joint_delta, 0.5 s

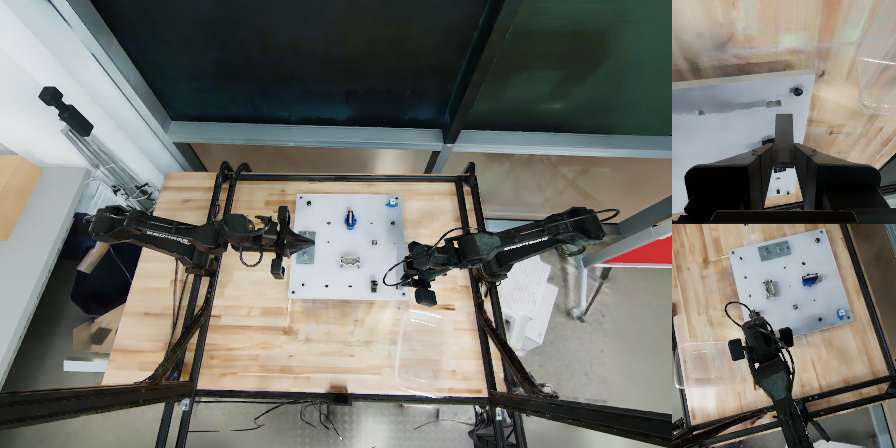R joints 9 63 35 -28 -4 12, 272 56 95, 54 15 -83, -2 99 17, 16. Camera 456 298 1015, 3 -42 -91, -100 -3 -2

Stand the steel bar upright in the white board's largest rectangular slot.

R492515492520493494484
